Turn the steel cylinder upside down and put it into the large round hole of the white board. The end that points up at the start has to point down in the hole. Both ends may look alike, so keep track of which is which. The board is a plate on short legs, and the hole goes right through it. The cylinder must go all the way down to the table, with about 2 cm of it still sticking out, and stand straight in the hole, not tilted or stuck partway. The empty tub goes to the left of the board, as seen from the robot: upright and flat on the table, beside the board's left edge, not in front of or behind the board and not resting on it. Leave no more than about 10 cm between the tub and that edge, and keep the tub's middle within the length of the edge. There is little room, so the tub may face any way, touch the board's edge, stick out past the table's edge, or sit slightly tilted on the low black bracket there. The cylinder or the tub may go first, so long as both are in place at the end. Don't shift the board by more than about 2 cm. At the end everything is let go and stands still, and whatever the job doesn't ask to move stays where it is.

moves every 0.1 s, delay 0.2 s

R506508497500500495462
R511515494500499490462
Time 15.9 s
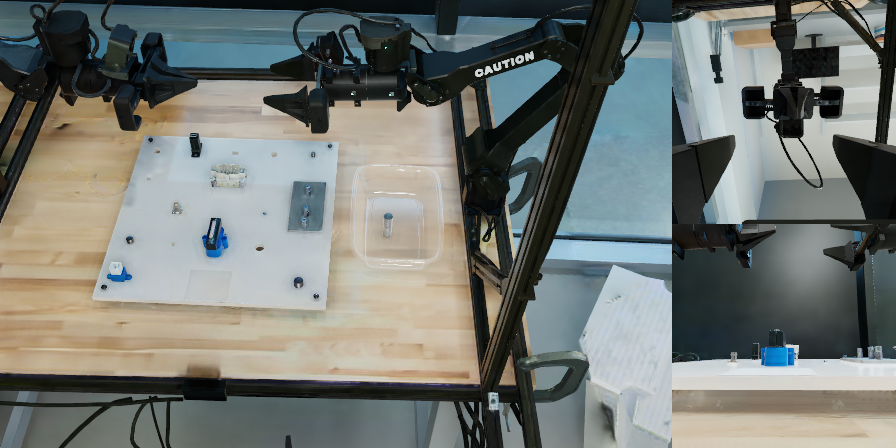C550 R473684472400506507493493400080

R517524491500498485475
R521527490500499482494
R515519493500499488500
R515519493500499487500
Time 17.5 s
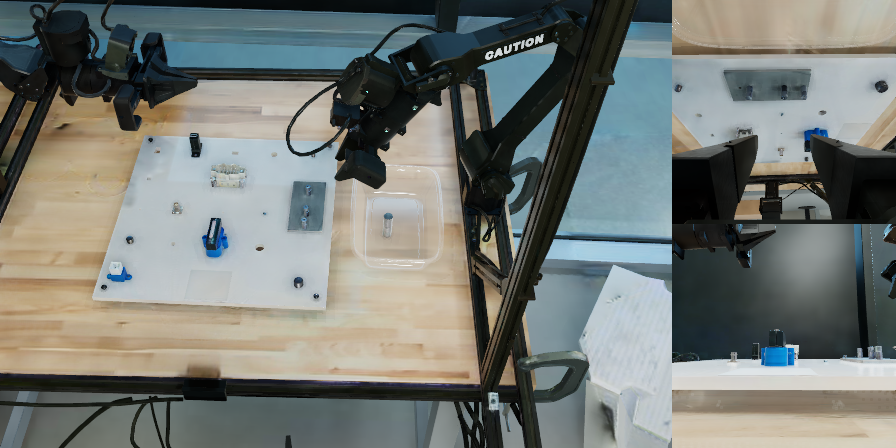C550 R503719458450586501495498400043

R515517494499499480500
R514516495500499479500
R513514495500499479500
R512513496500499480500
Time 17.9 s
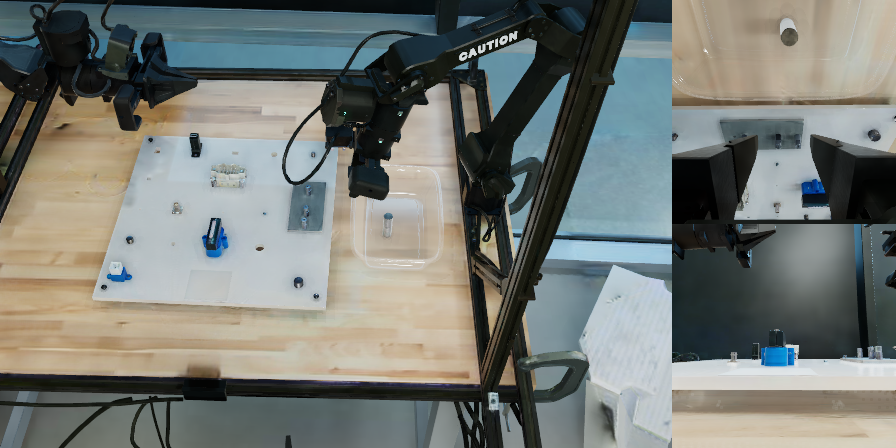C550 R509726455476597500496499400043

R512513496500499480500
R511512497500499479500
R510510497500499480500
R506506498500500488500
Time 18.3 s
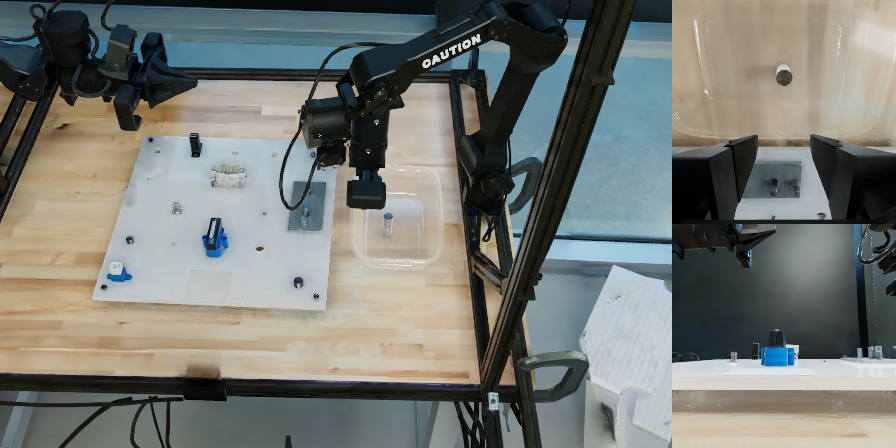C550 R514731454505600499497499400043

R505505499500500488500
R505505499500500486500
R505504499500500487500
R505504499500499488500
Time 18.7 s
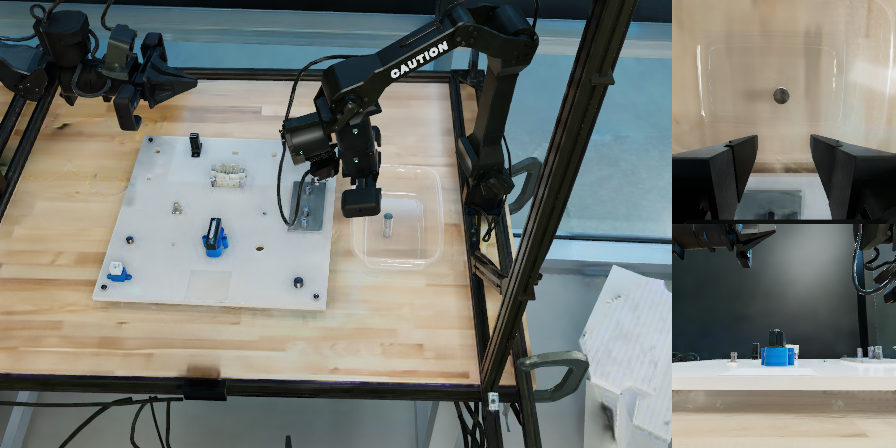C550 R517734453526597499497500400043

R504504499500499486500
R504504500500500487500
R503503500500500488500
R503503500500500488500
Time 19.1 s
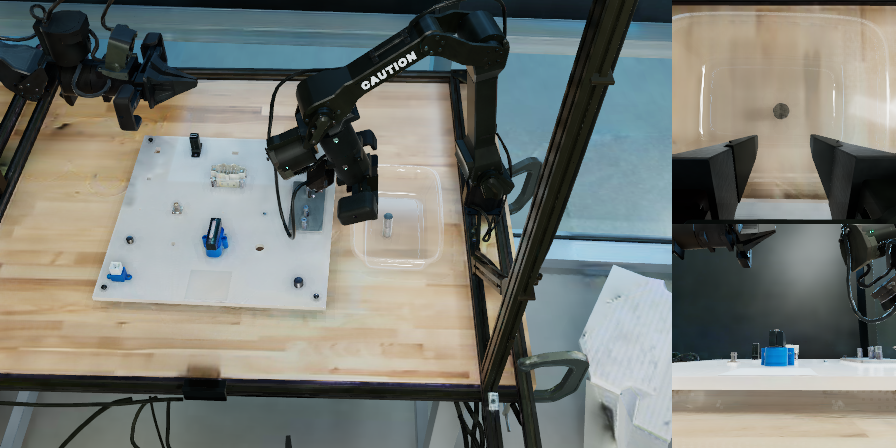C550 R518735453542591499497500400043

R502502500500500492500
hold
hold
hold
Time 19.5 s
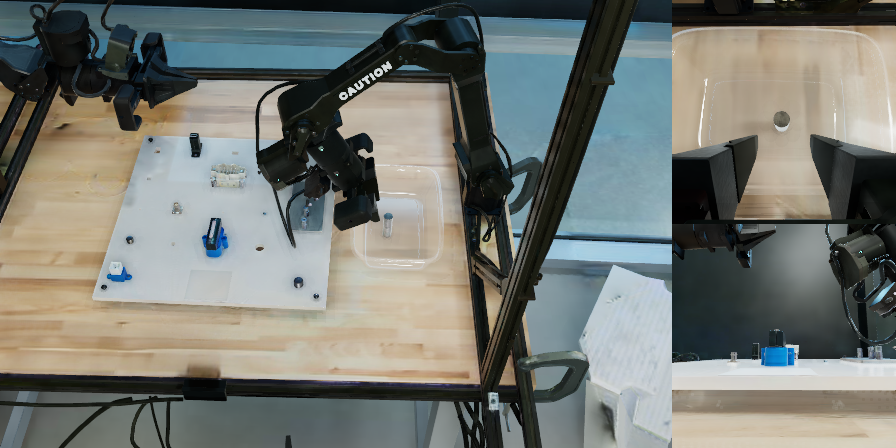C550 R519736453550587499497500400043

hold
R504505500
R507511501
R509514501501500500500
R508513501
R506510501
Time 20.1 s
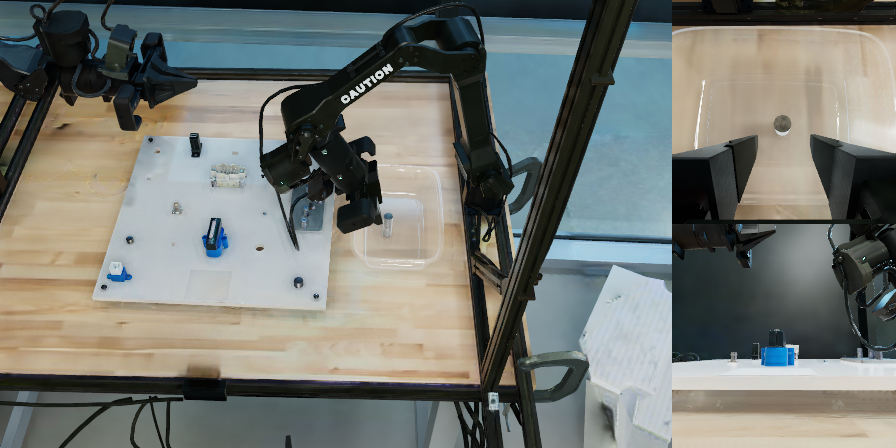C550 R521740453550586499498501400043

R504507501
R504506501
R504505501
R503505501
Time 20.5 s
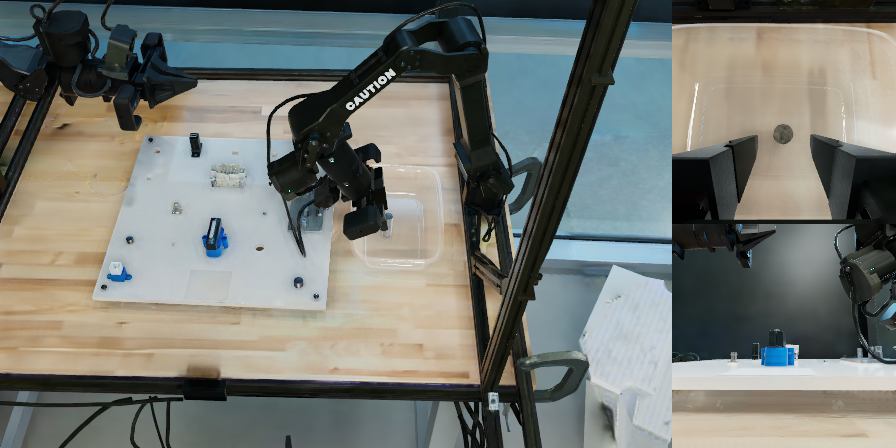C550 R523743453550587499498501400043

R503505500
R502504500
R502503501
R502503501
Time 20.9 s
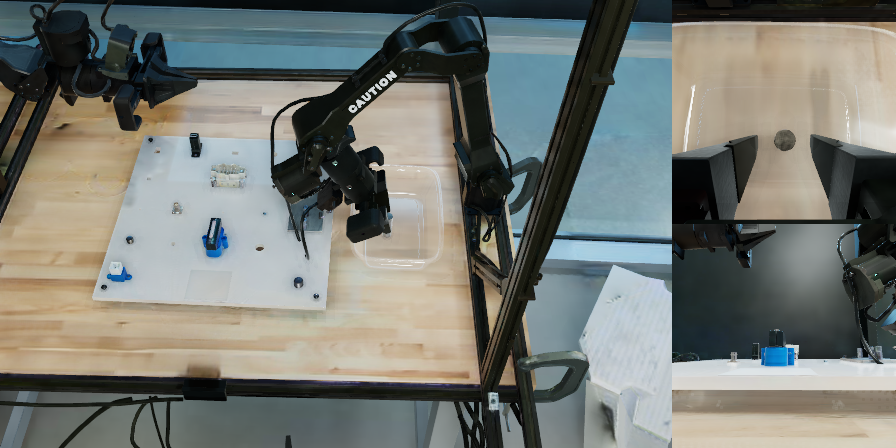C550 R524745453550587500498501400043

R502502501500500500460
R501501500500499501460
R500500500500500500472
R500500500501500500486
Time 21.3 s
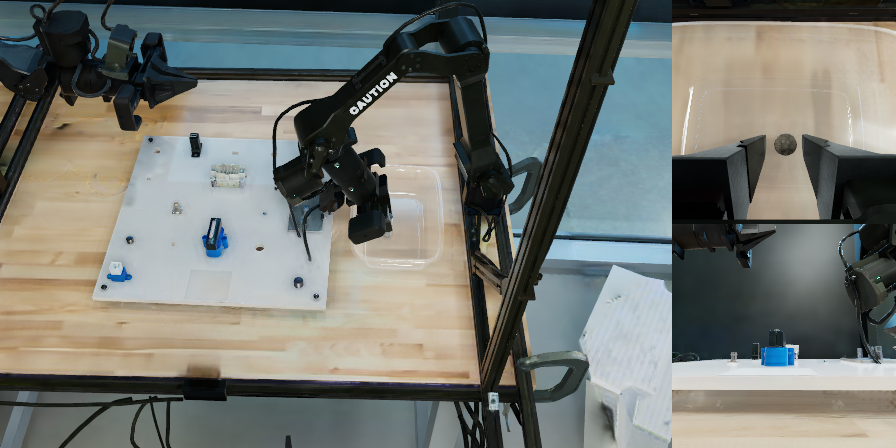C550 R525745454550587500498501400016

R500500500501500500486
R500500500500500500486
hold
hold
